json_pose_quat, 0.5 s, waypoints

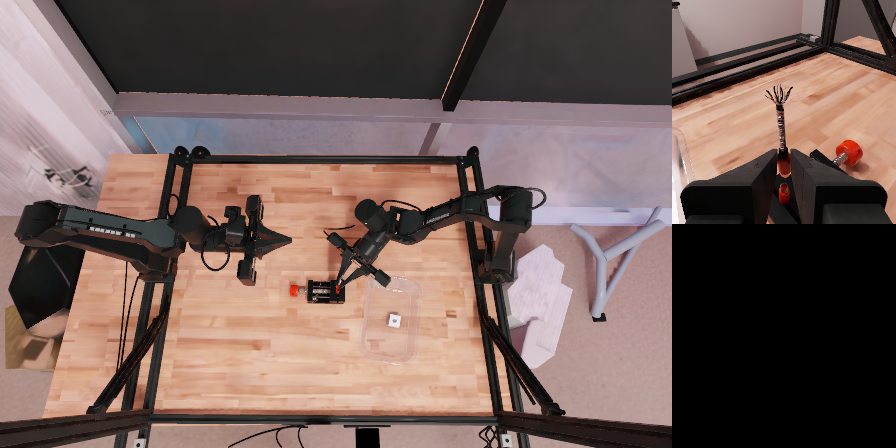R 418 50 105, 63 71 -32, 75 -66 0, 10. Camera 473 301 1055, -4 -40 -92, -100 1 4
{"arm": {"position": [0.418, 0.050, 0.105], "rotation": [0.239, -0.741, -0.336, -0.531], "gripper": 0.010}}

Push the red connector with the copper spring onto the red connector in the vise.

{"arm": {"position": [0.418, 0.050, 0.099], "rotation": [0.246, -0.746, -0.327, -0.525], "gripper": 0.000}}
